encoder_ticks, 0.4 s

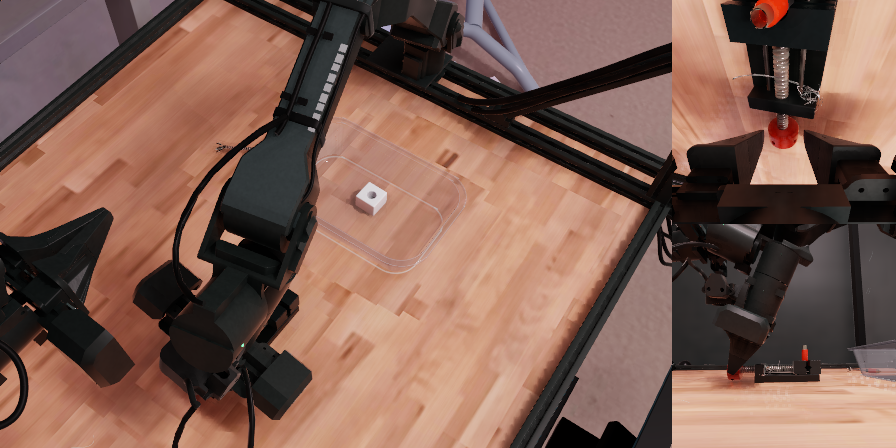R joints 11 134 107 -41 17 7, 532 54 30, 40 -23 -89, 3 97 -24, 42. Camera 690 336 740, -46 -32 -83, -57 82 0
2177,3571,3260,1581,2247,2124,42

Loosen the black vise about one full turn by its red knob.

2257,3661,3354,1500,2518,2123,43
